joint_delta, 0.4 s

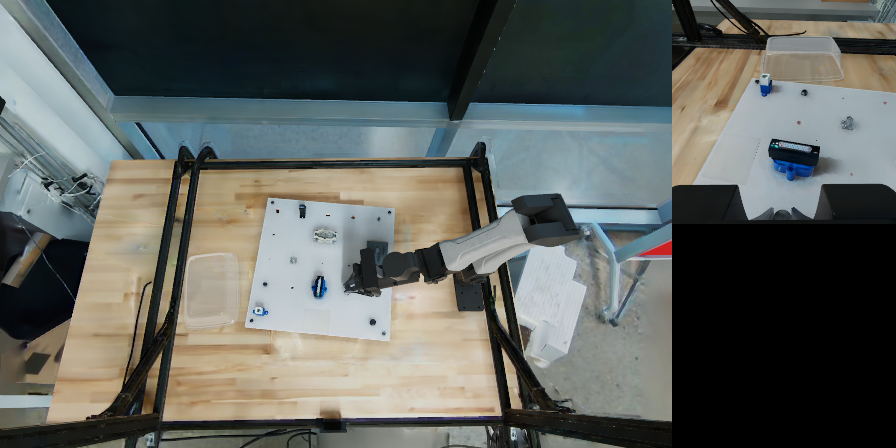R joints 10 71 22 24 6 3, 336 46 78, 90 6 -44, 7 -100 1, 13. Camera 378 296 1078, -1 -40 -92, -100 2 1

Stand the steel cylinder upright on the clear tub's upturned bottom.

R477534720314480490487
